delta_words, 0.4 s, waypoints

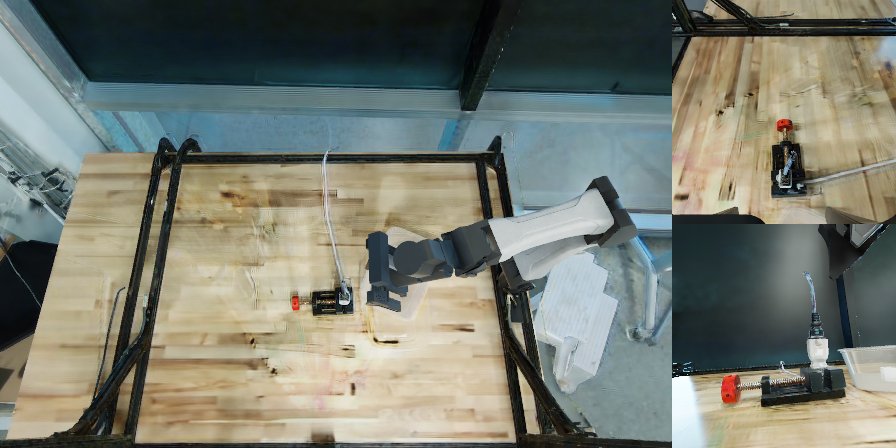R 72 888 257, -77 64 1, 1 0 100, 74. Camera 1080, 0 91 41, 100 0 0

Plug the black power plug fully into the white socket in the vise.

done
